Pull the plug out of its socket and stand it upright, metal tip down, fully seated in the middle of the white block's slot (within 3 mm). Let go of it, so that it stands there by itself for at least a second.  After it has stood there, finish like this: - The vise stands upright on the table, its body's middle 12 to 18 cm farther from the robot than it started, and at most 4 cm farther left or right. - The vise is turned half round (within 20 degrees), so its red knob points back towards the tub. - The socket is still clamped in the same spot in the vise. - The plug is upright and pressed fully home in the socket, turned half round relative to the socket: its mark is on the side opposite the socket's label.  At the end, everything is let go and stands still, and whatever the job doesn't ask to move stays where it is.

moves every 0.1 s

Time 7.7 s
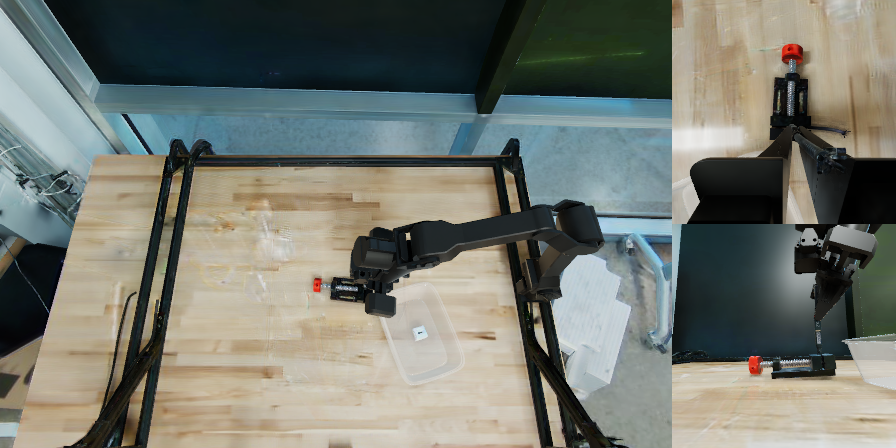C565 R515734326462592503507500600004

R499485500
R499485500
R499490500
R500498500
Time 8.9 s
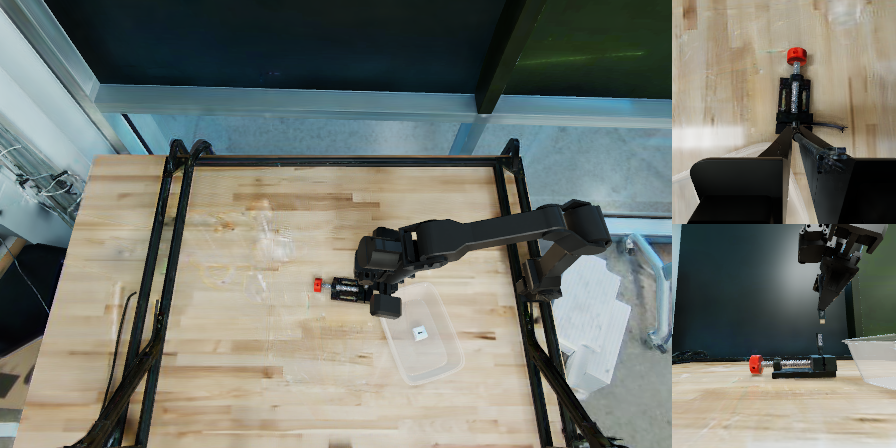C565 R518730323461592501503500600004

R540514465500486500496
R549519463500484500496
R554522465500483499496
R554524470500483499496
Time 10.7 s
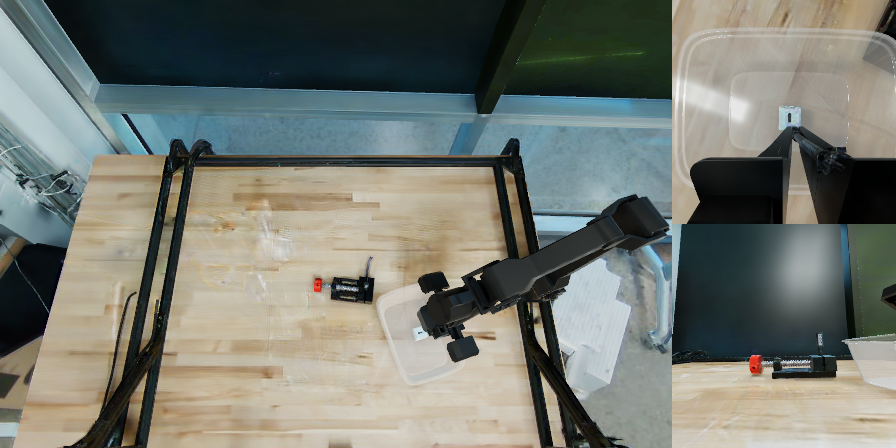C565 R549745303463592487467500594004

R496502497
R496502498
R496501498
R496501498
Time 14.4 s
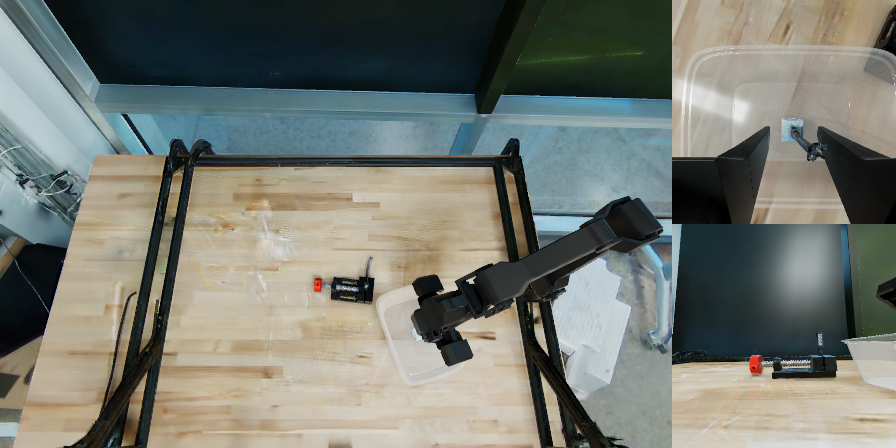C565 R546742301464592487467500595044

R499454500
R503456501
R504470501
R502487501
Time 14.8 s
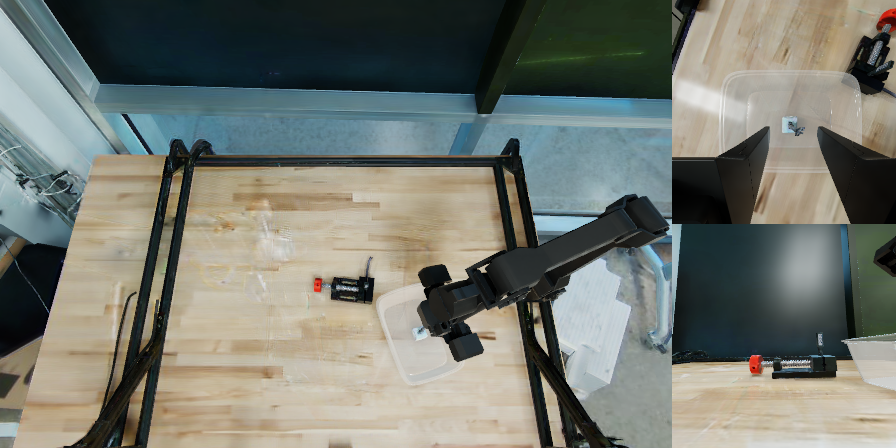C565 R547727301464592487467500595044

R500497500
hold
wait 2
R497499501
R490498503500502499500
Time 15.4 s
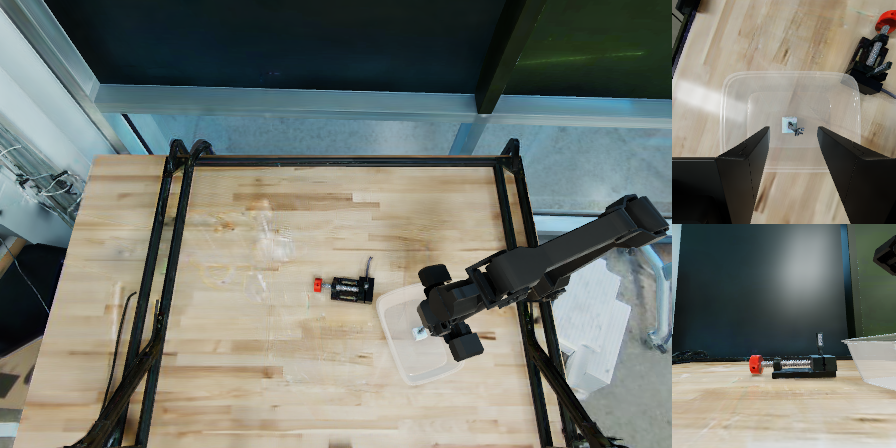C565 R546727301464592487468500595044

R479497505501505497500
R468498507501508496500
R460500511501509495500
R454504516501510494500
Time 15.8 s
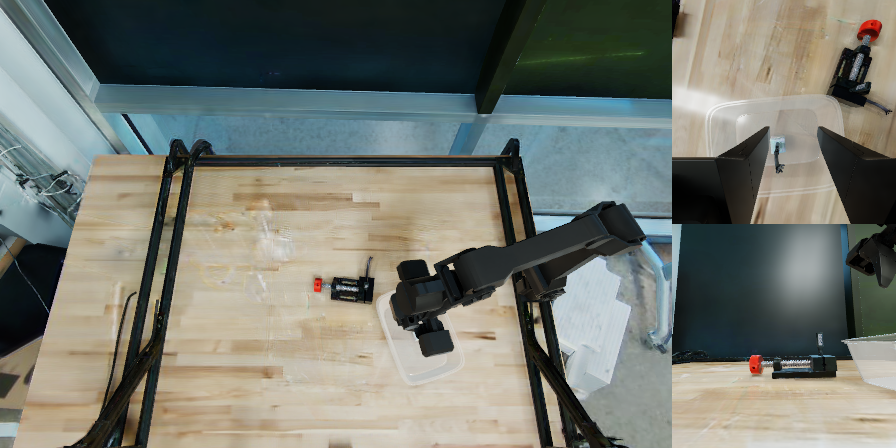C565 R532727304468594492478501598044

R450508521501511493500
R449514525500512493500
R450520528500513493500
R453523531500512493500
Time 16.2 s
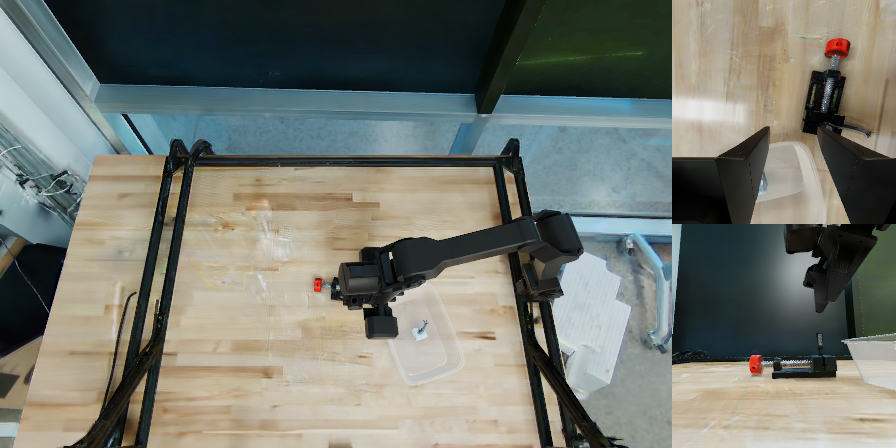C565 R512733315477597498495501600044

R459526533500511493500
R466526531500510494500
R474525527500509495500
R482519521500507497500
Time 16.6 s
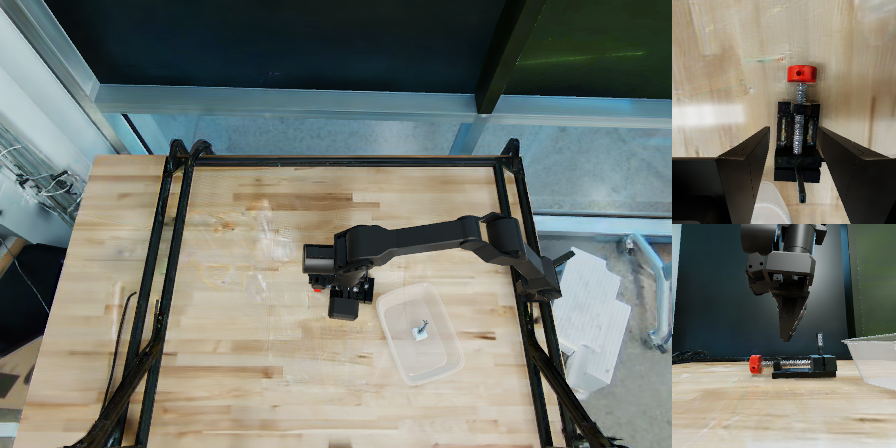C565 R500744326485599501509501600044

R490513513500504498500
R496505505
hold
hold
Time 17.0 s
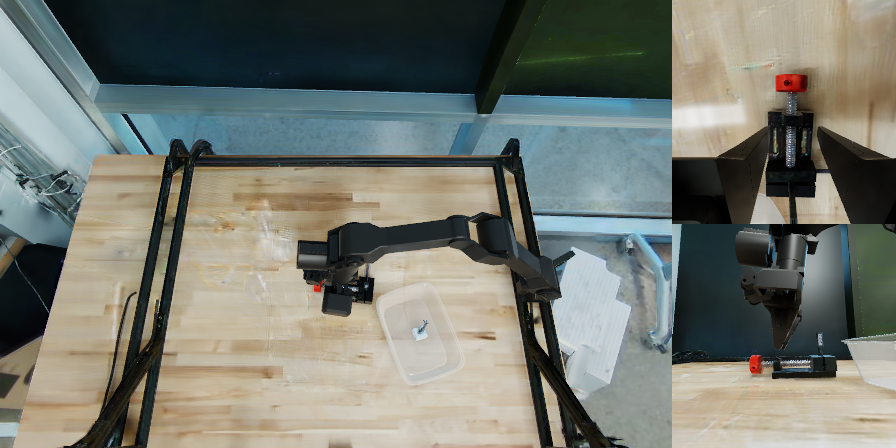C565 R498746328486599501511501599044

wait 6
R499506500
R497512500
R498516499
R498511499
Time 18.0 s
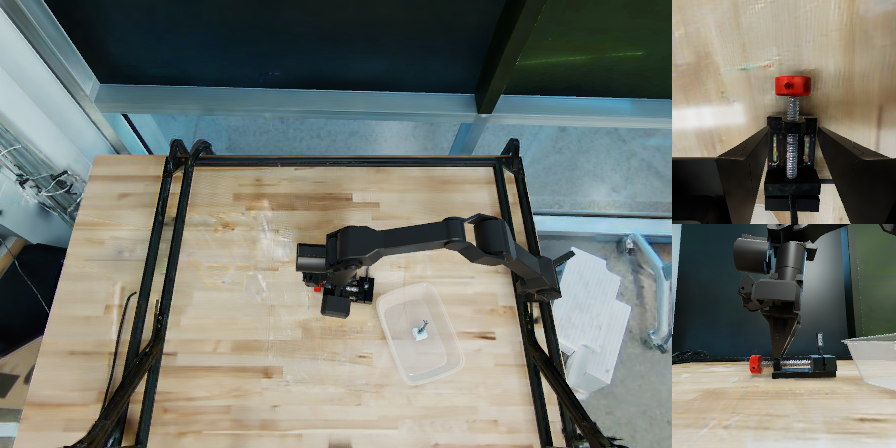C565 R497750328486599501511501599044

R499509500500500500495
R499508500500500500495
R500509501500500500495
R500509500
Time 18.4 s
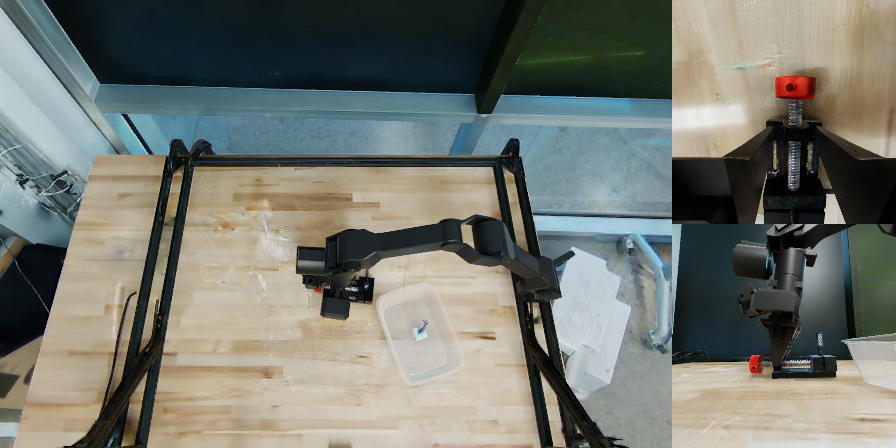C565 R497754328486599501511501599036

R500506500500500500461
R500503500500500500465
R500500500500500500478
R501500500500500500480
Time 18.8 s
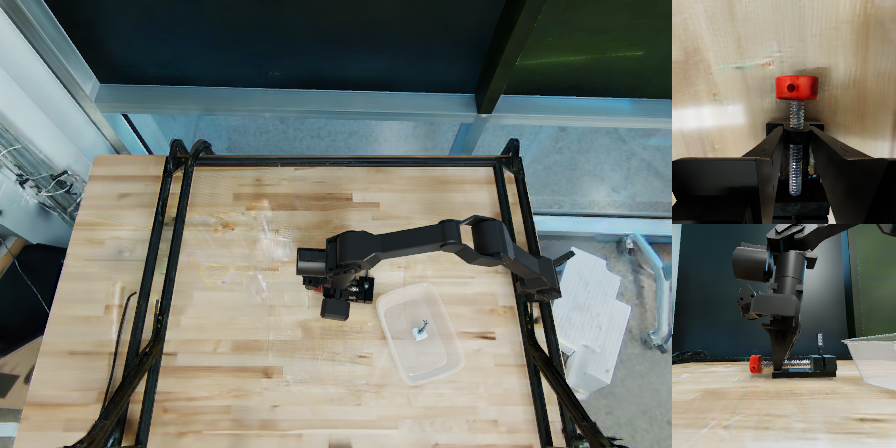C565 R497755328486599501511501599020

R500500500500500500480
R500501500500499500480
R501494500500494500490
R502488500500489500490
R501490501501490500490
R500493500501487500490
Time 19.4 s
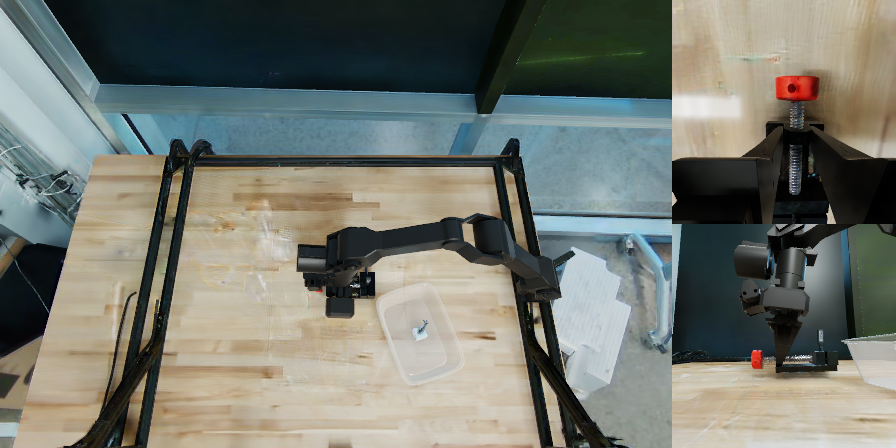C565 R498752328487599500499500600020

R500496501501483500490
R501497500500480501490
R501498499500480501490
R501498500501480501490
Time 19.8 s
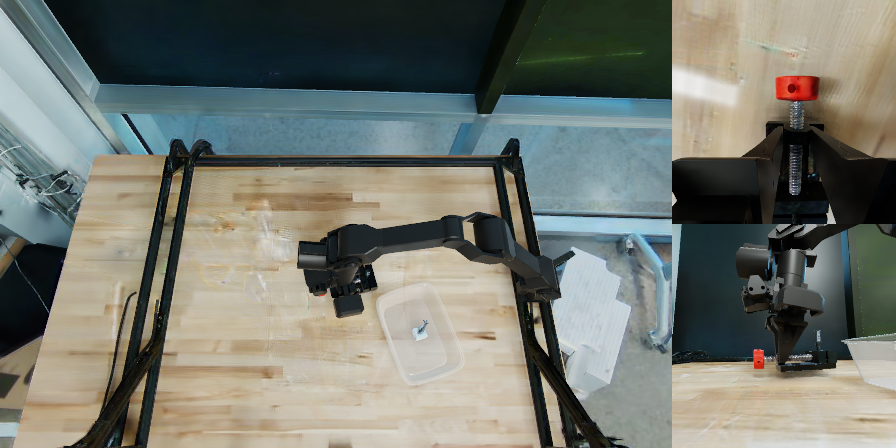C565 R498752328488599496473501596020

R500497500501480501490
R501498500500480501490
R501498500500480501490
R501498500501480500490
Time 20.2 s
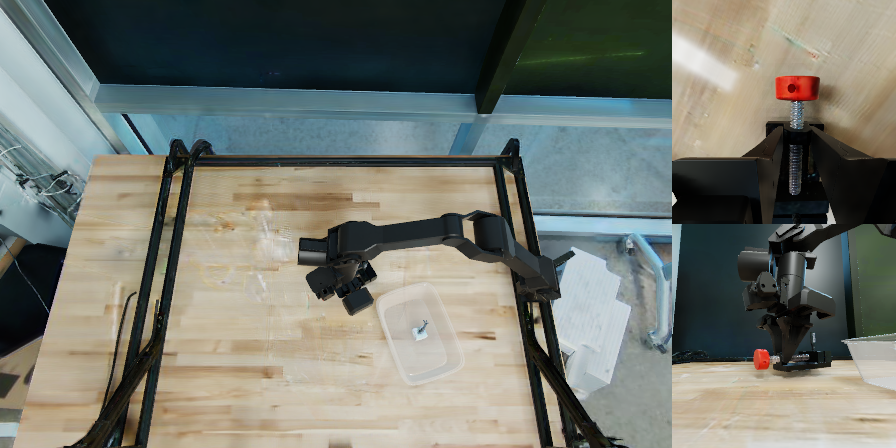C565 R499752328489599492447501585020

R501498500501480500490
R501497500501480501490
R502499499500480501490
R501499500501480501490
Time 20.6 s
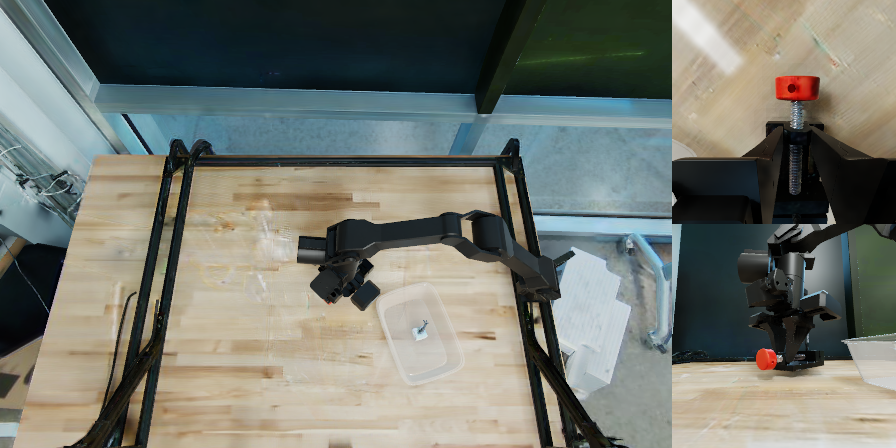C565 R500752328491599489426501567020

R501498500501480501490
R501497500501480500490
R501498500500480500490
R502498501500480500490
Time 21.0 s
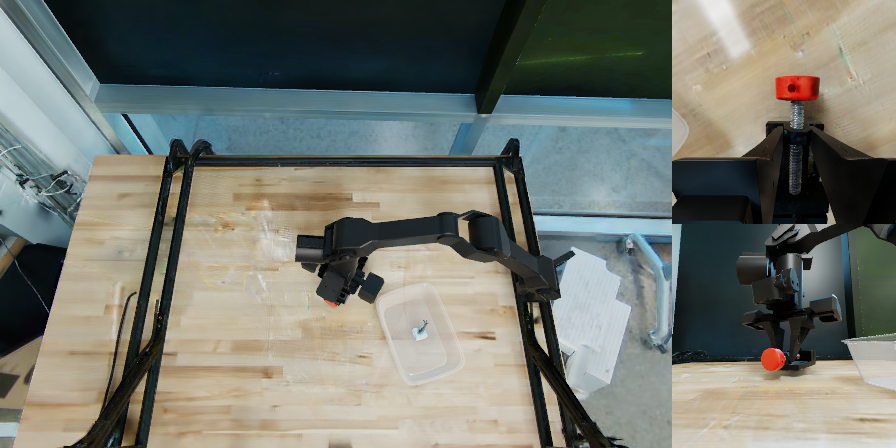C565 R500752328495599487410501544020

R501498501500480501490
R501498500501480501490
R501498500501480501490
R501498499501480501490
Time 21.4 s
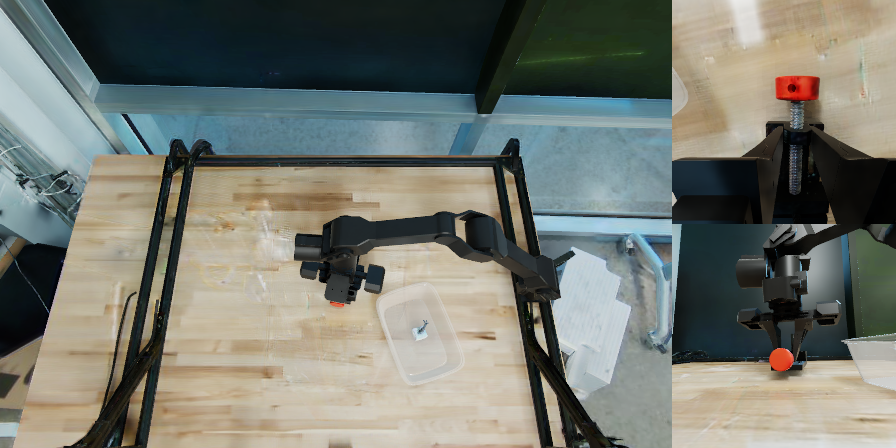C565 R501752328499599486402501518020

R501498500500480501490
R501498500500480501490
R501498500501480500490
R501497500501480501490
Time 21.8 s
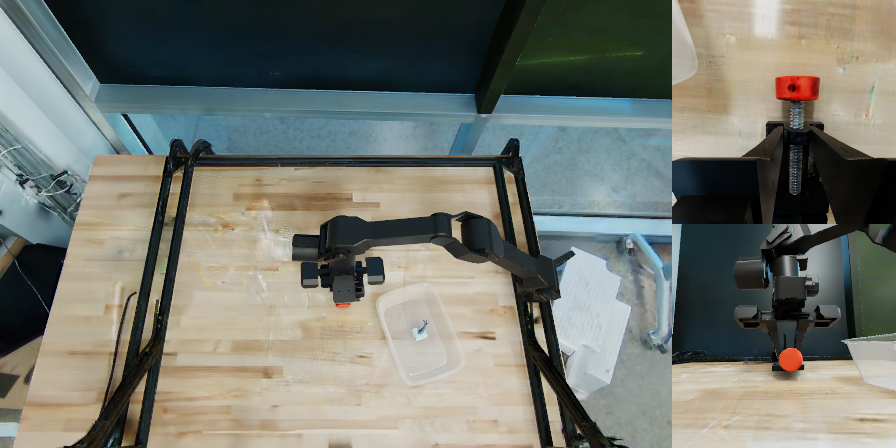C565 R502752328503599485401501490020

R501497501501480501490
R502498500501480500490
R501498500501480501490
R501498501500480501490
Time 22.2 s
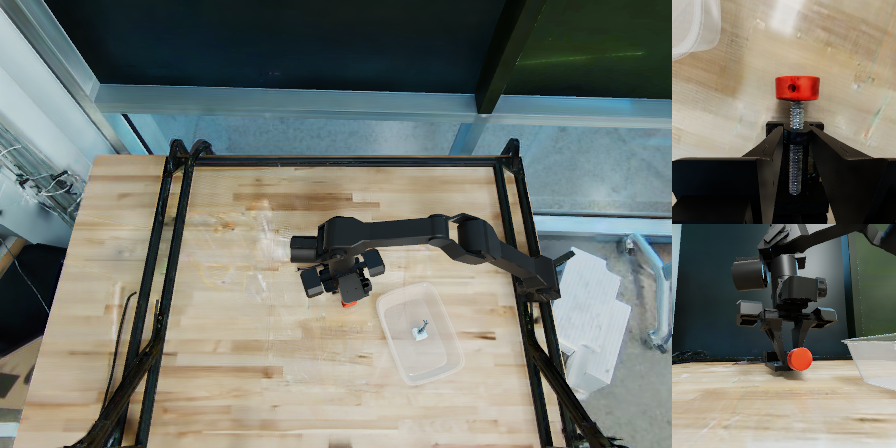C565 R502752327506599487407501463020

R501498501500480501490
R501498500501480501490
R501498501501480500490
R500498500501480500490
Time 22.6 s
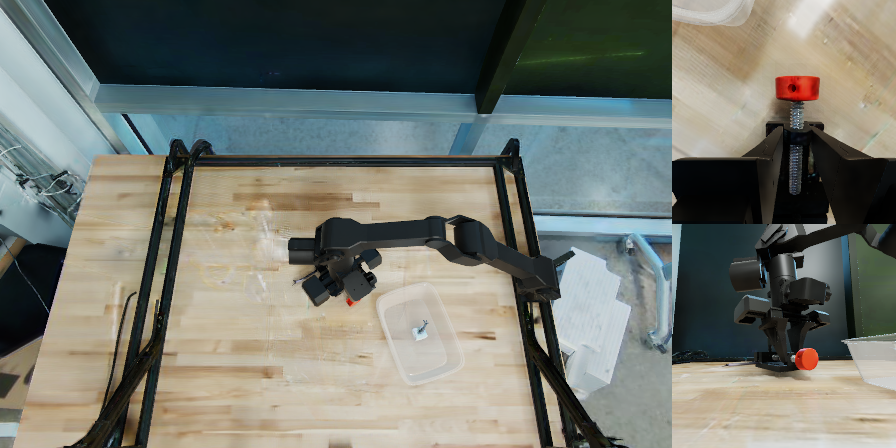C565 R503752328509599489421501439020

R500498500500480501490
R501498500500480501490
R501498500501480501490
R501498501501480501490
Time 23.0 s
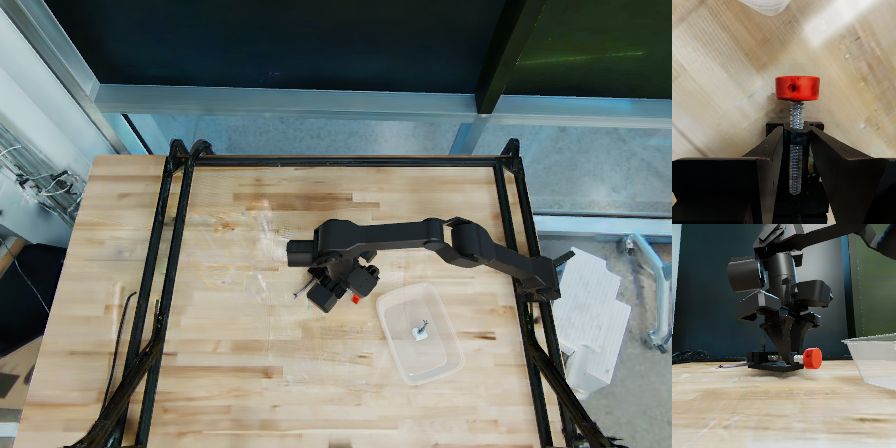C565 R504752328512599492441500420020

R502498501501480501490
R501500500500483501490
R500502500500487500490
R500502500501489500490
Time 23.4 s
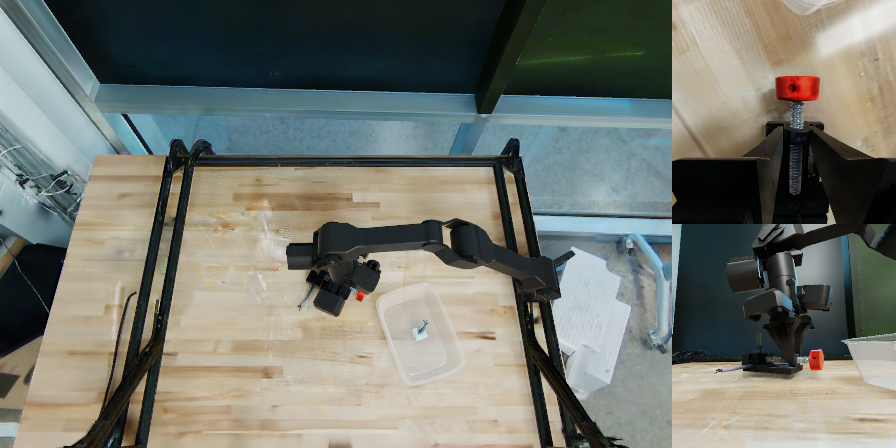C565 R504753327514599494459500409020

R499502500501493501490
R499503501
R499503500
R499503500
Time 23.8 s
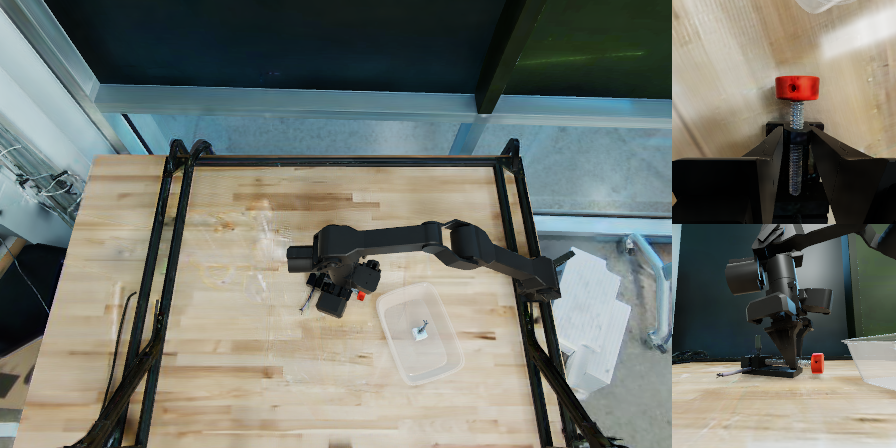C565 R504754328514599496464501407020

R500502500
hold
hold
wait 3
R500500500500500500520
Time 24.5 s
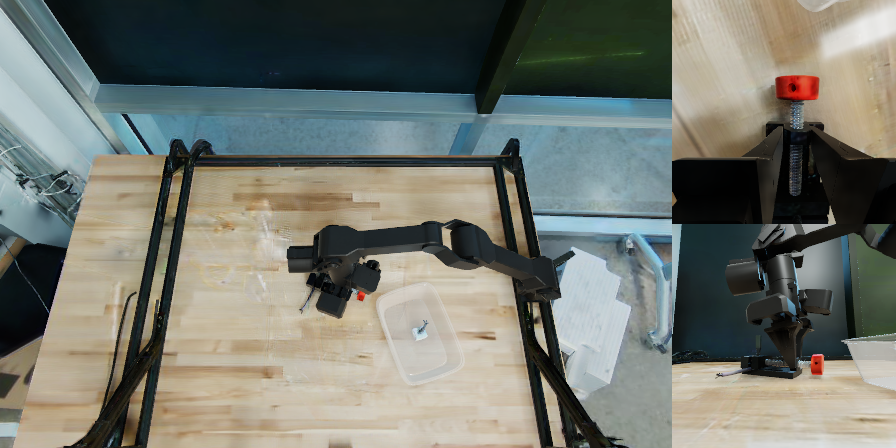C565 R504754328513599495464501407020

R500500500500500500520
R500500500499500500519
hold
hold
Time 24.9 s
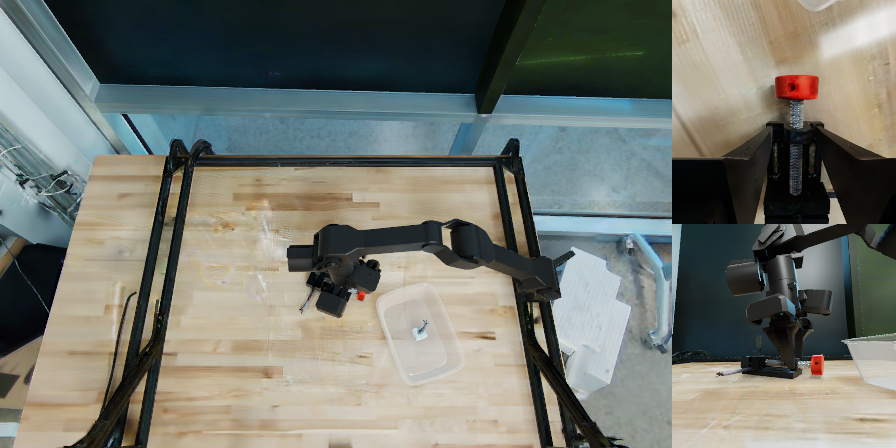C565 R504755328513599495463500407039

hold
R500494500501500501500
R500488500501500503500
R500485500502500504500
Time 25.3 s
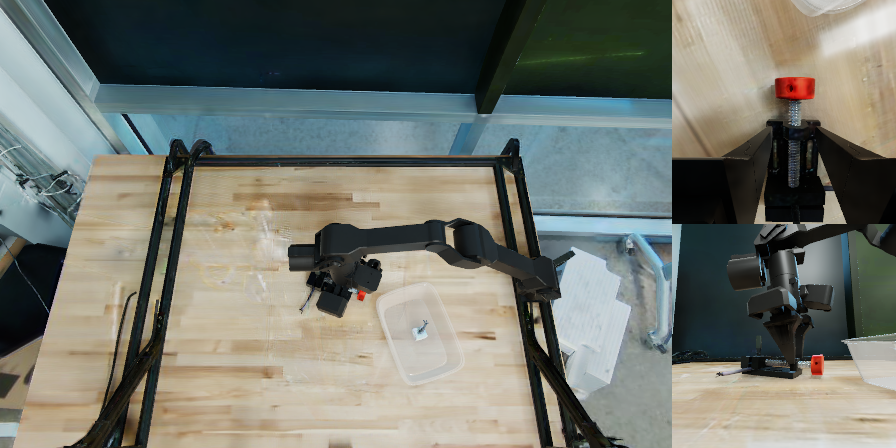C565 R504752327511599495464500407039

R499484501501500504500
R500489501
R500489500502500504508
R500487500503501507508
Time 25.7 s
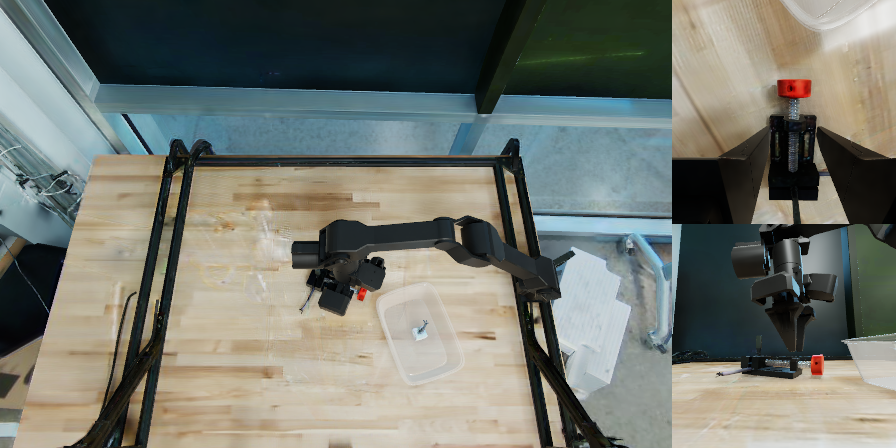C565 R505747327506600498464500407046

R499486501503501508505
R499490501501524504500
R499496501499547501500
R500500501498559500500
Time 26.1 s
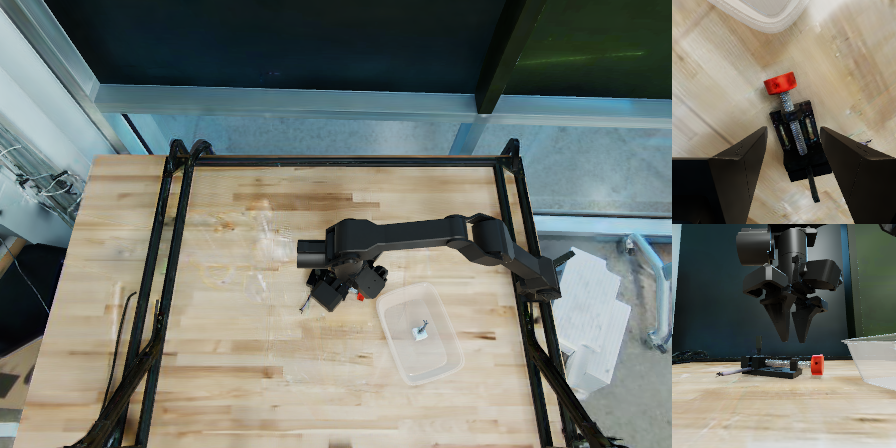C565 R504744328501600500429500430048

R499500501499559500500
R500500500499558500500
R500499500498558500500
R500500500498558500500
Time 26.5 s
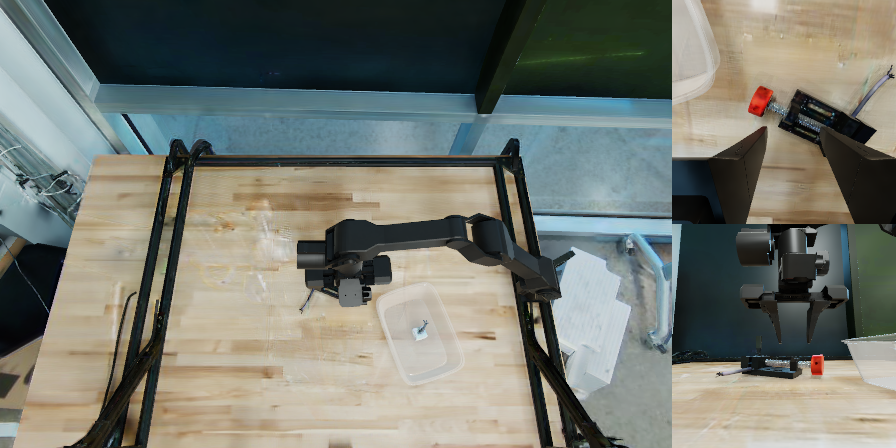C565 R504744328501600500400501503048

R500500500498559500500
R499499500498559500500
R499499500498558500500
R499499500498558500500
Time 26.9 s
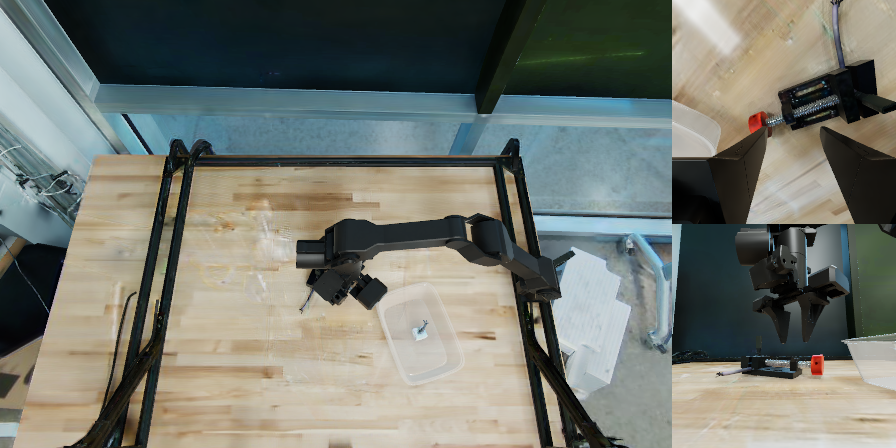C565 R504743328500600499434501575048

R500500500498559500500
R500500500499535500500
R500500500500511500500
hold
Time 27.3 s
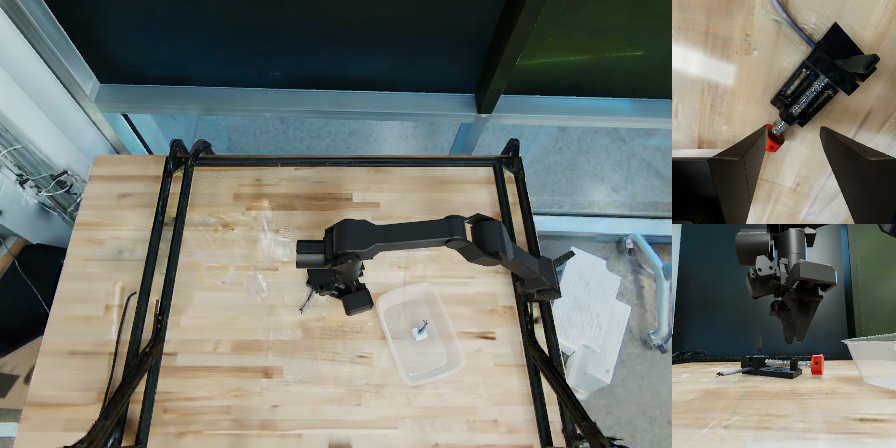C565 R504744328500600499470501595048

hold
hold
R501498498
R505493493500500502500
R511486486500500504500
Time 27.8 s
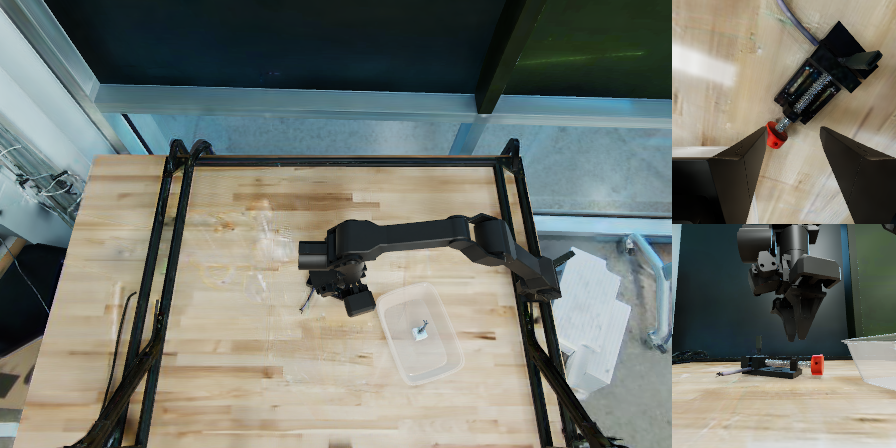C565 R506742326499600499470500595048

R516479479499500506500
R523475475499500507500
R530474473499499509500
R536476472499499510500
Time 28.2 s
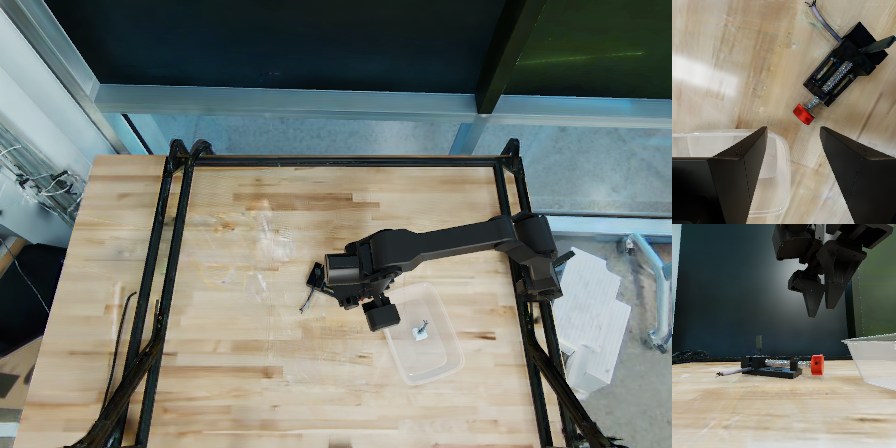C565 R516732316488599498469498595048

R540479473498499510500
R544483475497499510500
R545488479496499510500
R544494482495499509500
